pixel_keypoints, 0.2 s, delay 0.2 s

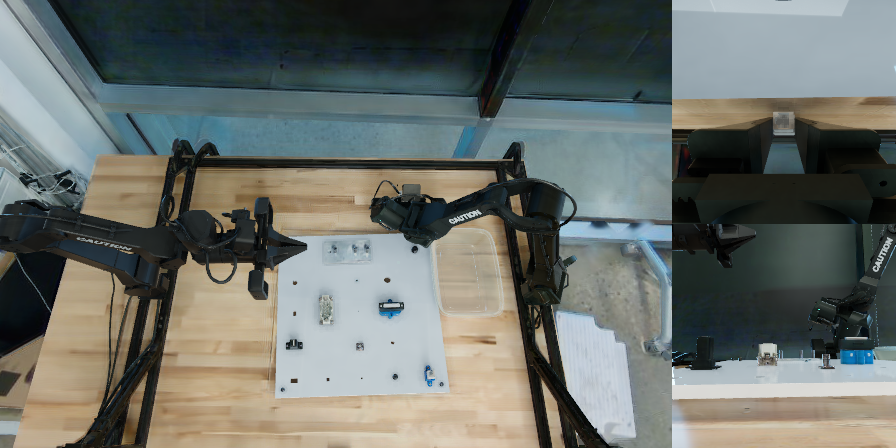R 183 -65 1170, 0 -45 89, -100 0 0, 18. Camera 1049, 0 -42 -91

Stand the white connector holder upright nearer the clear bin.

R583470468576459480569460480
